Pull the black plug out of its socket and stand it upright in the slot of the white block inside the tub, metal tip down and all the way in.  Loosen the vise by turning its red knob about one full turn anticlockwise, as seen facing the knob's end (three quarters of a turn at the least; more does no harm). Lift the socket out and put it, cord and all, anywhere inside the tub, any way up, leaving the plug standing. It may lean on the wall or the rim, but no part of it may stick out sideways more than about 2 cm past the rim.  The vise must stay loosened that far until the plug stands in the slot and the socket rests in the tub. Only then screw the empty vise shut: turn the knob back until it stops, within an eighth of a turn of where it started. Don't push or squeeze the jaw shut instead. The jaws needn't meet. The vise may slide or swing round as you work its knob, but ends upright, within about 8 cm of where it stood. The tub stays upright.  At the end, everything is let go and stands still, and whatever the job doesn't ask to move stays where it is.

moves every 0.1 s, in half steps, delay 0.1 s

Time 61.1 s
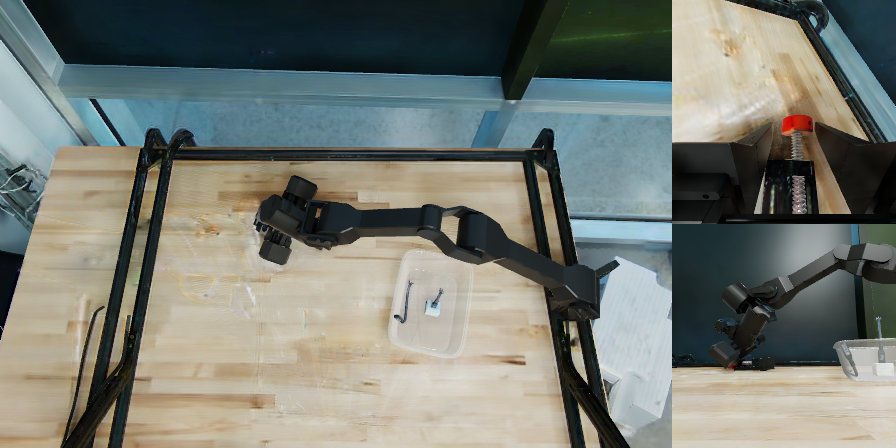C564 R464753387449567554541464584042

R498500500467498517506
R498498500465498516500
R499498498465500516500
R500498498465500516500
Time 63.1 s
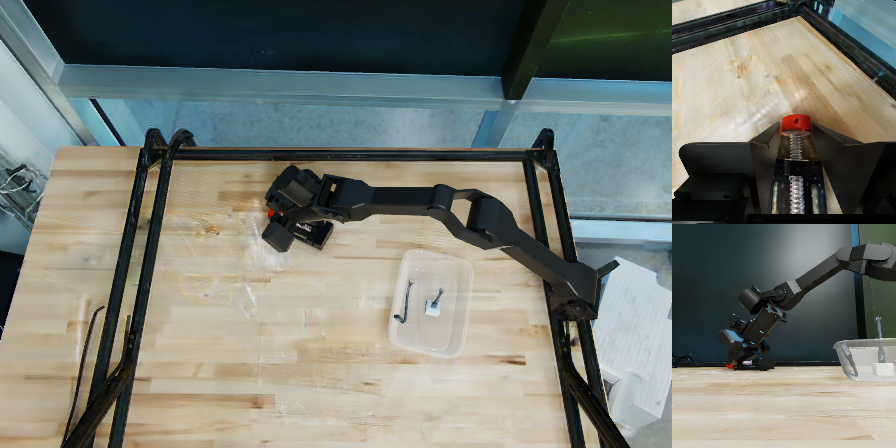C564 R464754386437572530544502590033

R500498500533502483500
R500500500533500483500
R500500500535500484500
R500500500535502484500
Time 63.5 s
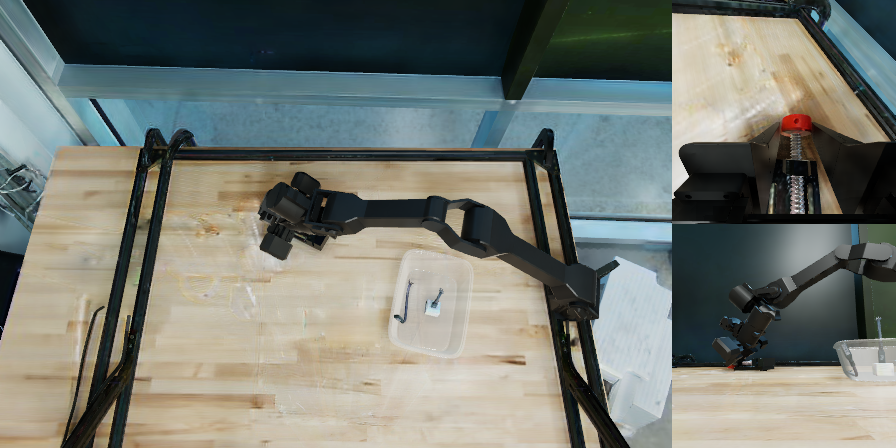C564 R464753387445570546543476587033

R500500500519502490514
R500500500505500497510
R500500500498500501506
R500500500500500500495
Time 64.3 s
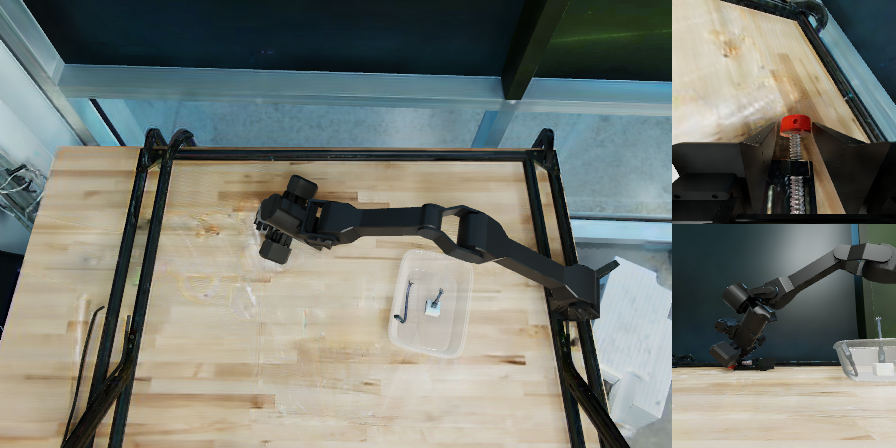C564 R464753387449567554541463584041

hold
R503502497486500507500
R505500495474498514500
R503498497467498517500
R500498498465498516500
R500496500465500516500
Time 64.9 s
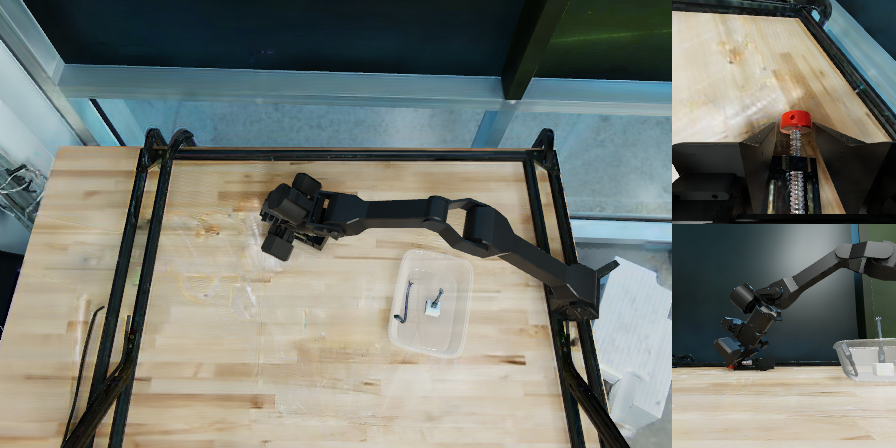C564 R465754386443571542543482588041

R499498498465500516500
R499500498467498517500
R499498498467498517500
R499498498465498516500
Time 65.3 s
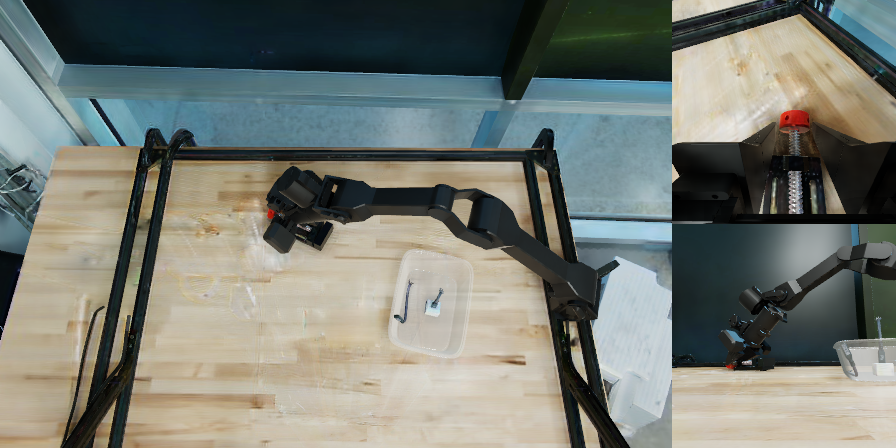C564 R465755386435572526544508589041

R500498498465498516500
R499498498465498516500
R499498498467498517500
R500496500481500510487
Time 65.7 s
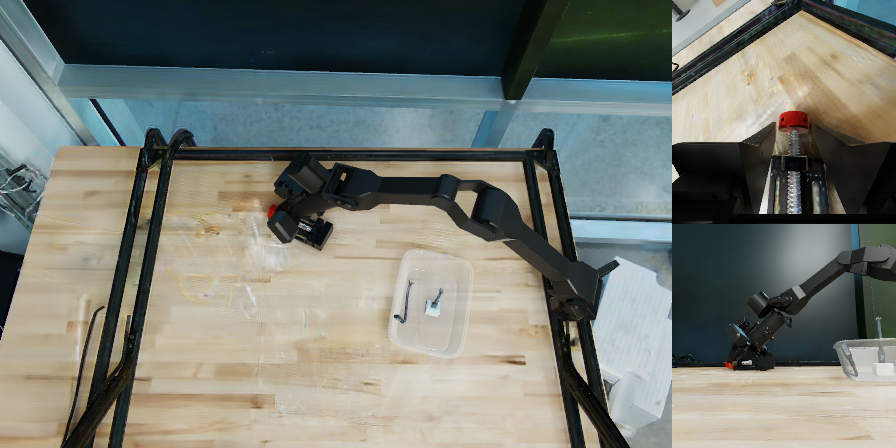C564 R464755385426567507541537583041

R500498500495500503487
R498498500514500493495
R500498500527500488500
R500502498535502484500
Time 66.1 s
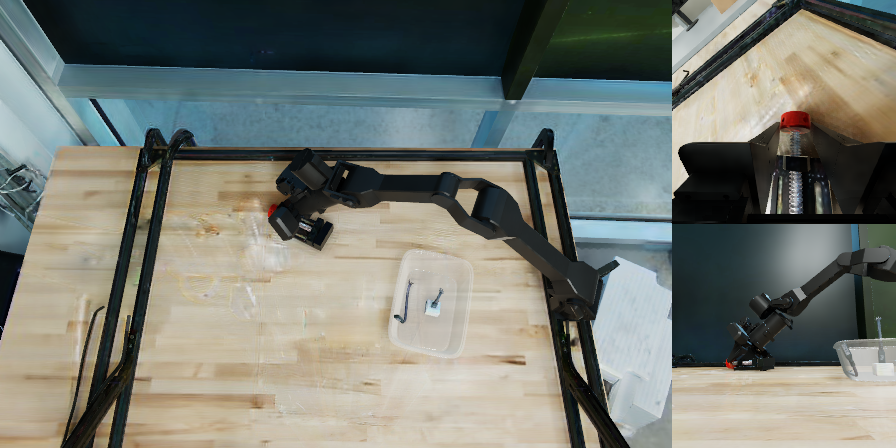C564 R464754385428569511542531585033

R500500500535502484506
R500496502535502484500
R500500500533500483500
R500500500535500484500
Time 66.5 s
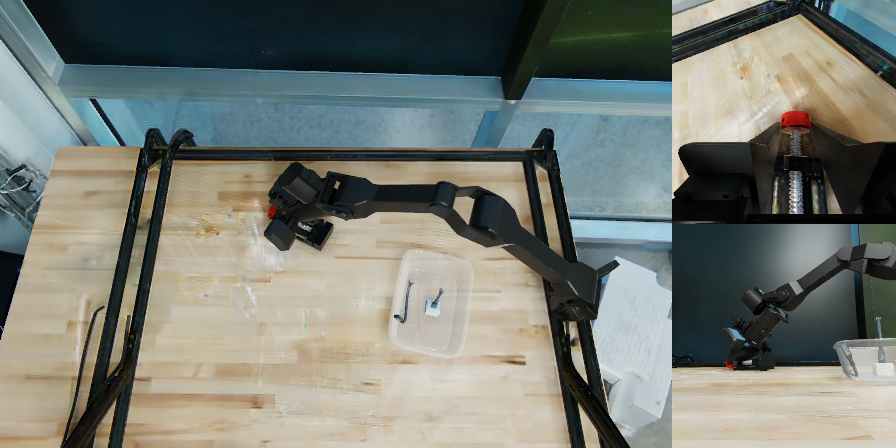C564 R465754386435572525544508589033

R500500500535502484500
R500500500535502484500
R500500502533502483500
R498498500535500484500
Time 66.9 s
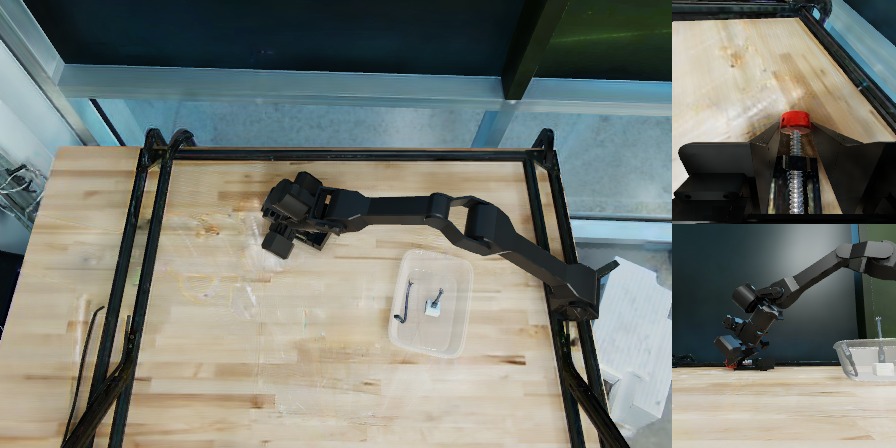C564 R465754386444570544543479588033

R500500500535502484500
R500498500520502492514
R500500500504500499510
R500500500484498507506
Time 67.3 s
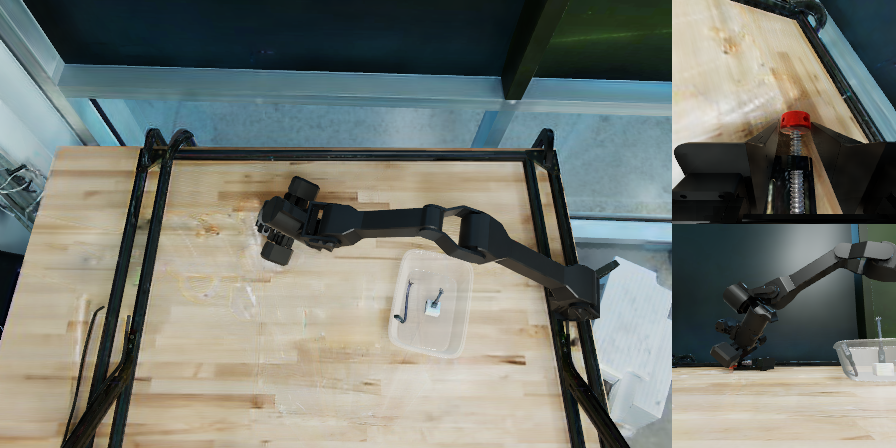C564 R465753386449566555541462583042

R499498498472498514495
R498498500465500516506
R500502500465500516500
R498498500467498517500
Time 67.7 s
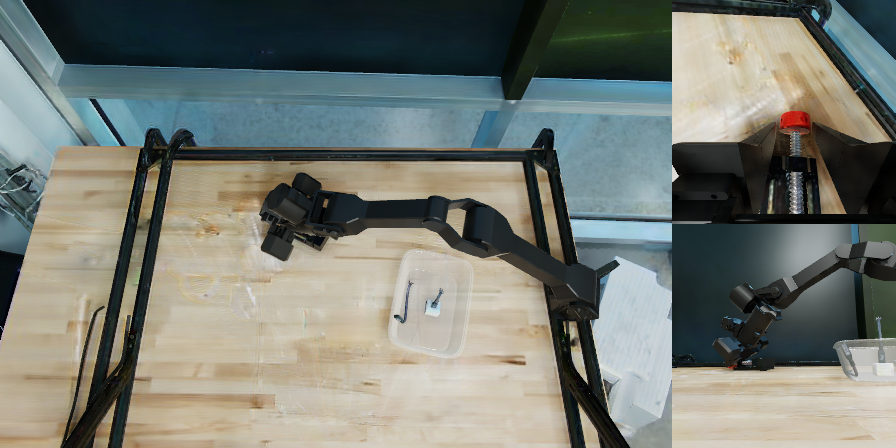C564 R465754386443571542543482588042

R499498498467498517500
R499496498467498517500
R499498498465498516500
R500498500465498516500
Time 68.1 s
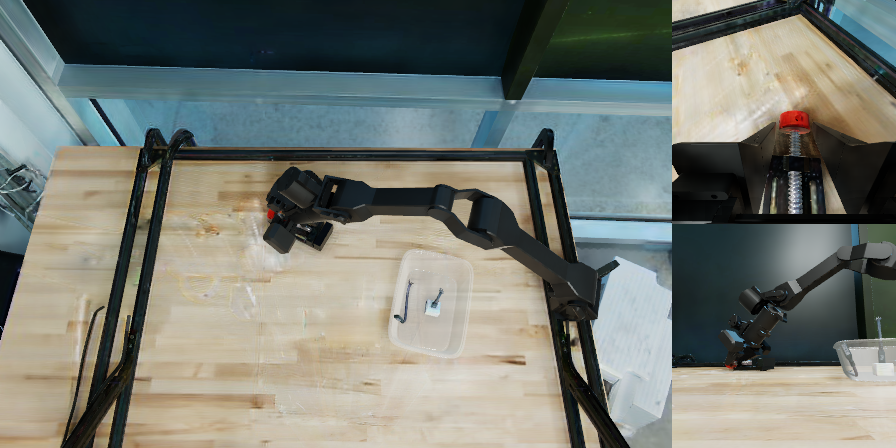C564 R465754386435572525544508589042

R500498498465498516500
R500498498467500517500
R500498498467500517500
R499498498481498510486
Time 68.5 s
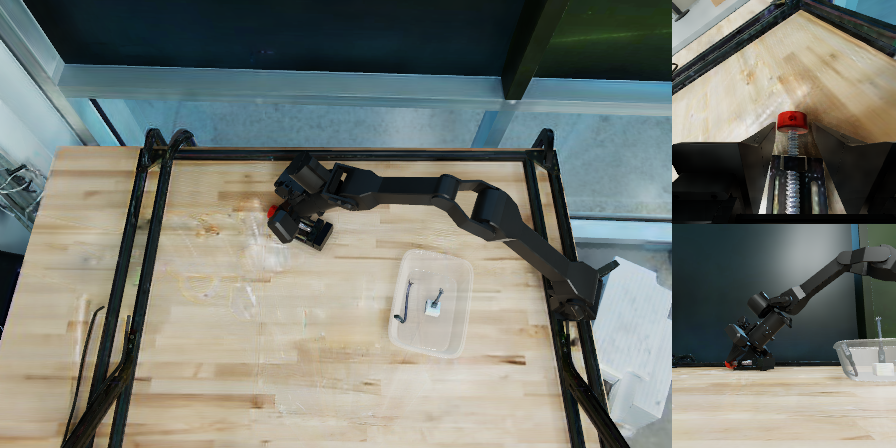C564 R464755385427568509542534584042

R498498500493500503486
R498498500514500495495
R500500500525500489500
R500498500518500492500
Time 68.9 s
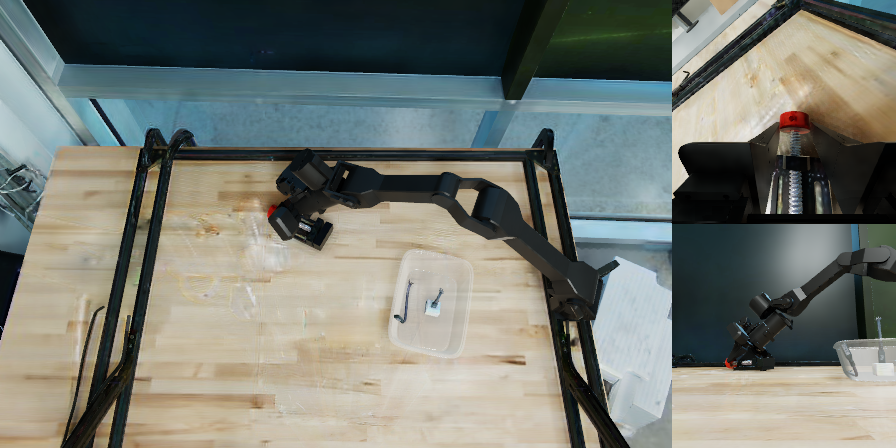C564 R464754385427567508542535584033

R500498500505500497500
R500498502498500500506
hold
hold
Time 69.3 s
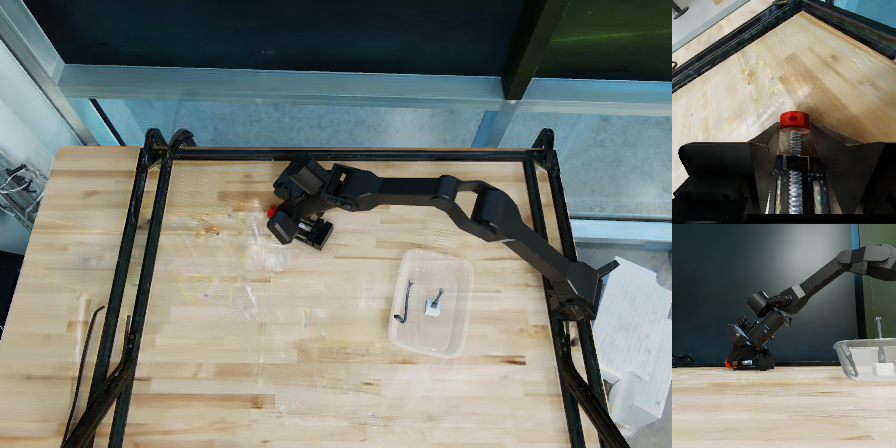C564 R464754385429569512542529586033

hold
hold
R500500500509502496500
R499500498518502492500
R500498500523500489500
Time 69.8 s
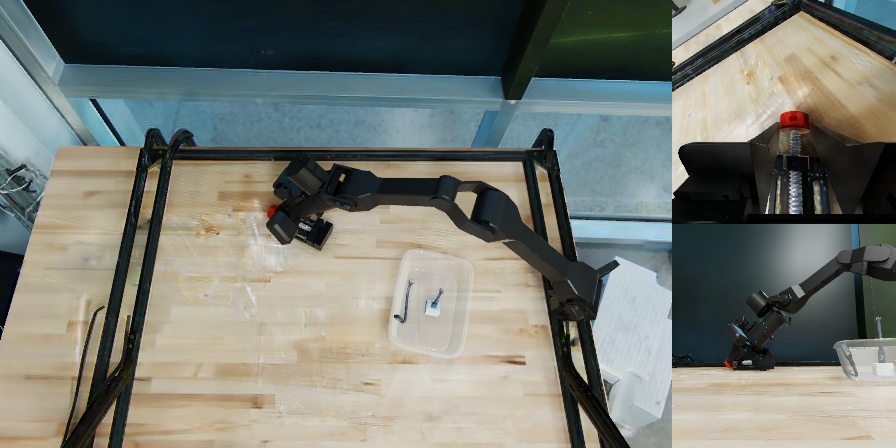C564 R464754385430570514543526586033

R502500500523500489500
R500500500521500491500
R501500502521502489500
R500500500521502489500
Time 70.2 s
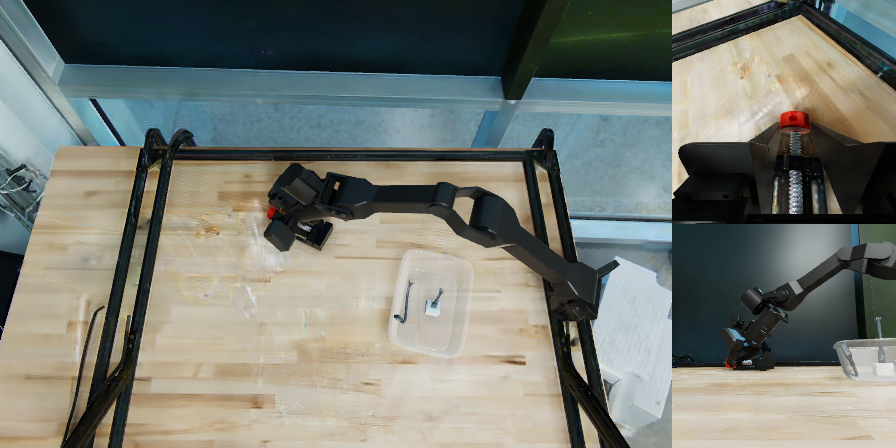C564 R464754386435572525544509589033

R500500502523502489500
R500500500523500491500
R500498500523500491500
R502502500521500489500
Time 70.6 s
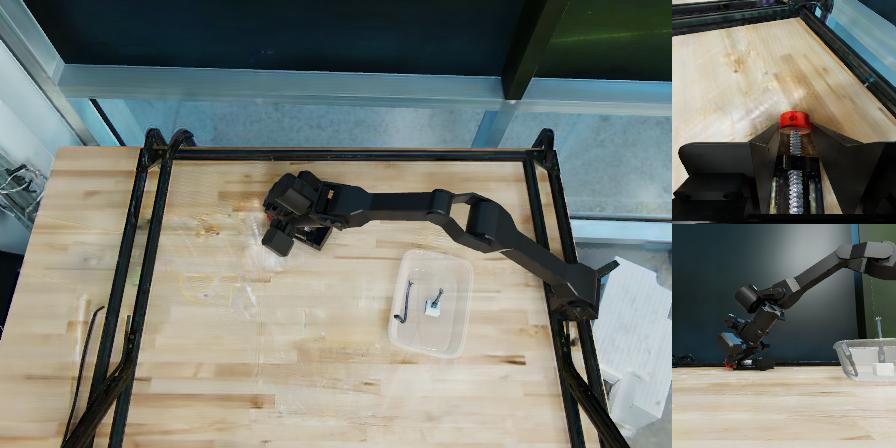C564 R464754386440571536544492589033

R500500500521502489500
R500500500500500500500
R500500500500500500500
hold
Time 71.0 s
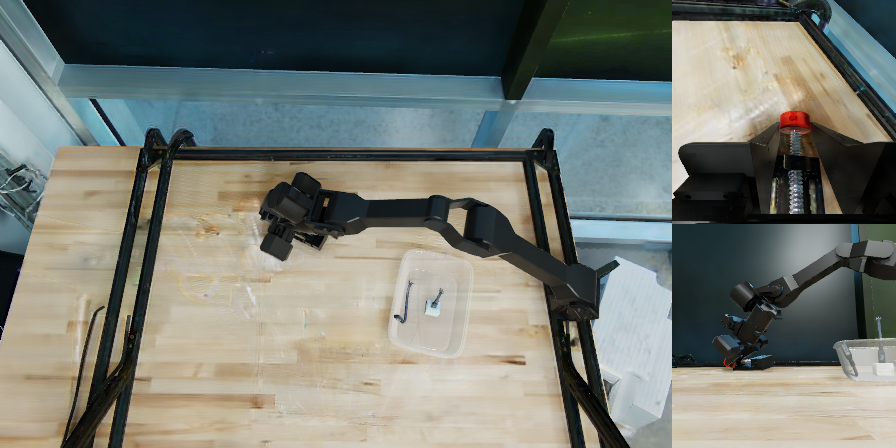C564 R464753386442570542543483588033

hold
hold
hold
hold
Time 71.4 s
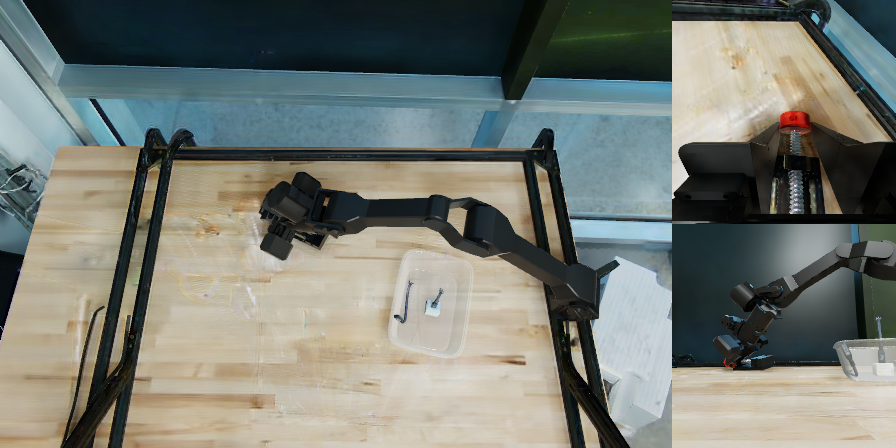C564 R464753386443570543543481588033

hold
R500500500500500500514
R502502500500500500510
R505496497500500500506
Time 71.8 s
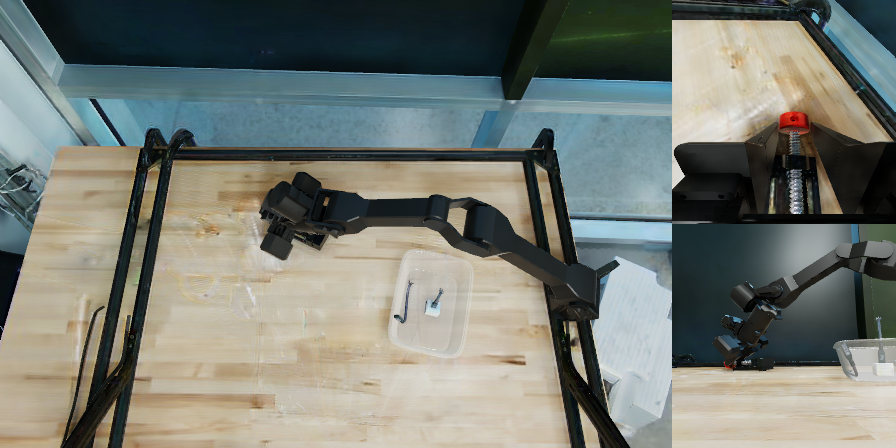C564 R464753386443570543543481588042

R508488494500500500495
R513458487500500500521
R520434484500500502513
R525402483501500502507
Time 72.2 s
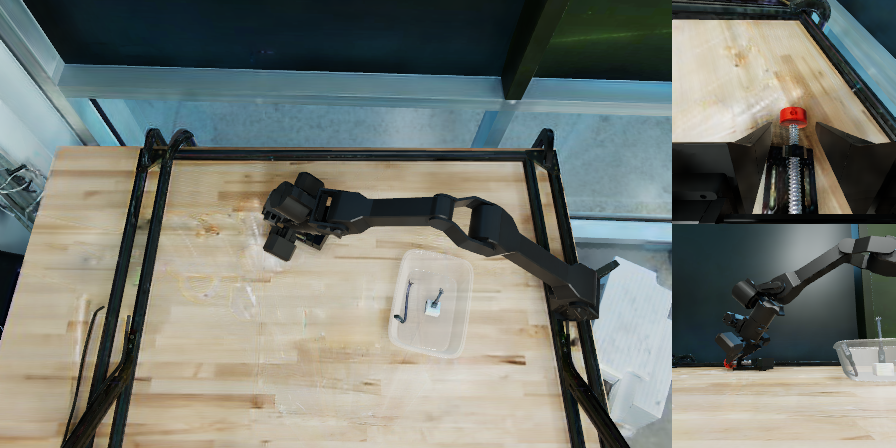C564 R467749384444571542543481588055

R525386481
R515426487
R503472495
hold
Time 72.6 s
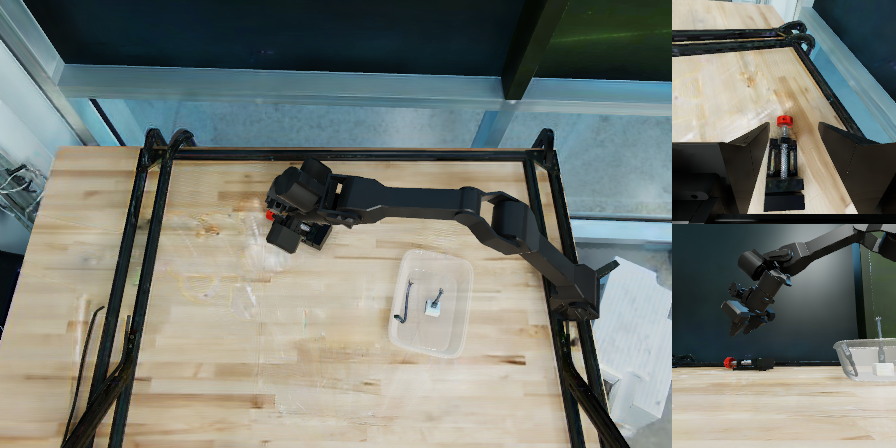C564 R470733381443570543543481588056

hold
R500496500
R500494500
R500496500
hold
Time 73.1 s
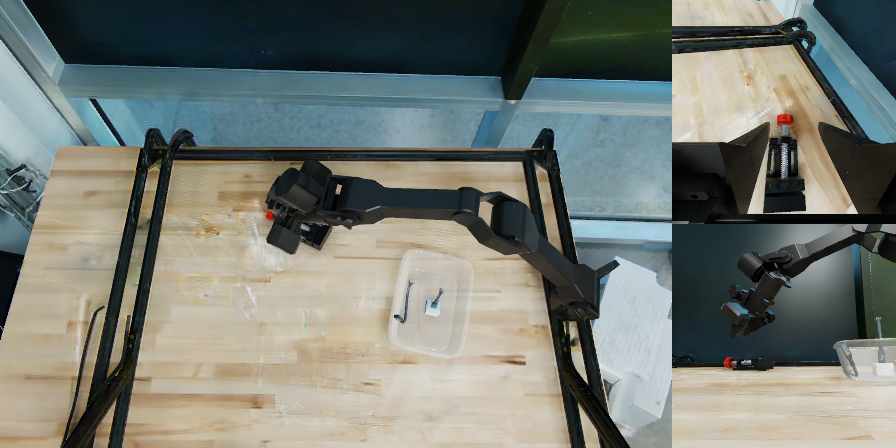C564 R470733381443570543543481588056

hold
hold
hold
hold
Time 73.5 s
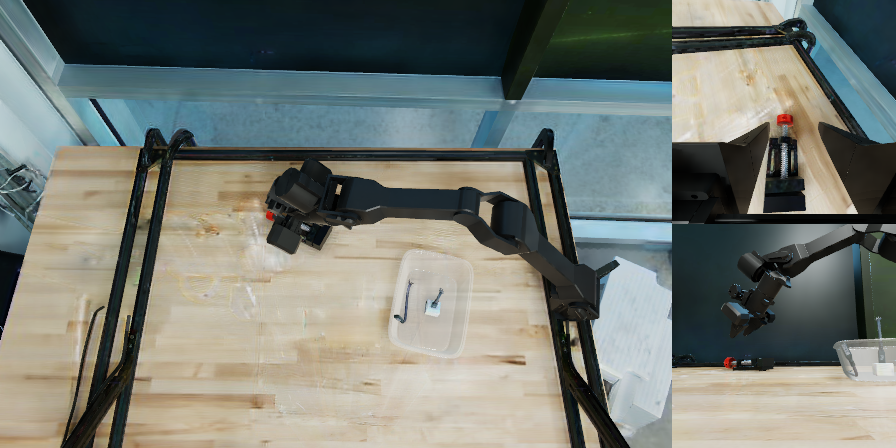C564 R470733381443570543543481588056

hold
hold
hold
hold
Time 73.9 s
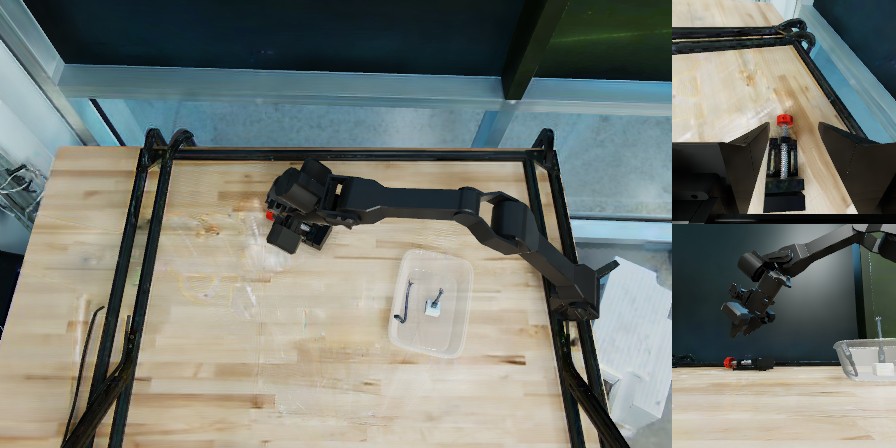C564 R470733381443570543543481588056

hold
hold
hold
hold
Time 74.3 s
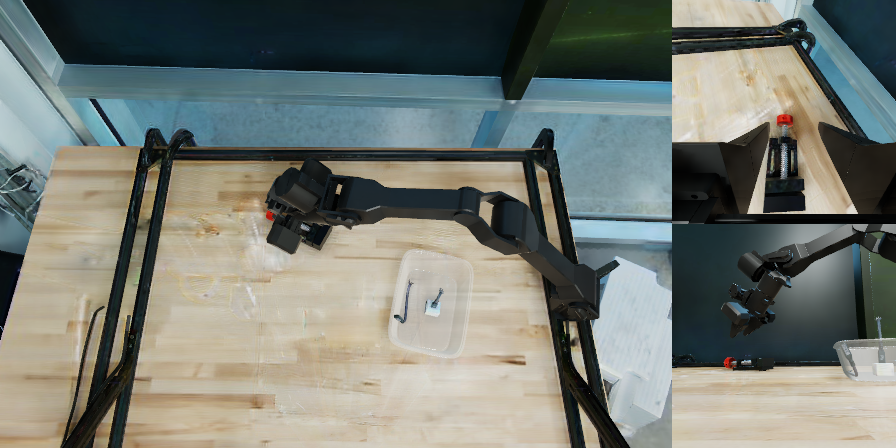C564 R470733381443570543543481588056

done
